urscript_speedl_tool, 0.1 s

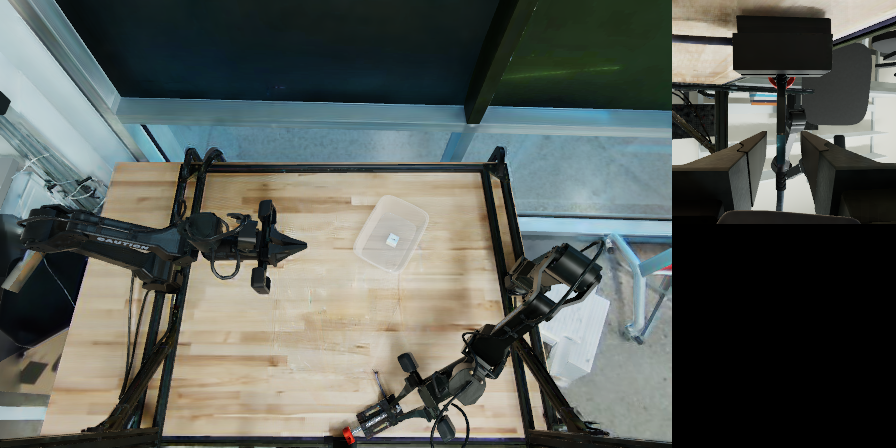R 129 965 1, -82 38 -43, 47 1 -88, 24. Camera 1049, 0 91 42, 100 1 0

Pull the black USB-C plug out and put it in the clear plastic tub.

speedl(in_tool([-0.001, -0.003, 0.002, 0.00, 0.00, 0.00]), a=5)
rq_move(255)
